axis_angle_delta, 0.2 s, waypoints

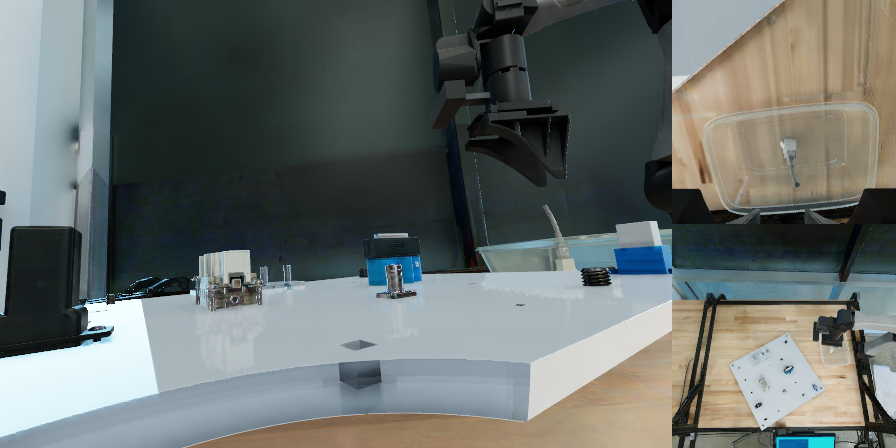R 174 -36 151, 4 0 -100, -9 -100 -1, 38. Camera 477 367 50, -2 -99 13, -100 1 -7

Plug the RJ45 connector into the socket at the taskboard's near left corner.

position: -1.5 -0.3 -0.5; rotation: 0.07 1.00 -0.01 3.1; gripper: 3.9
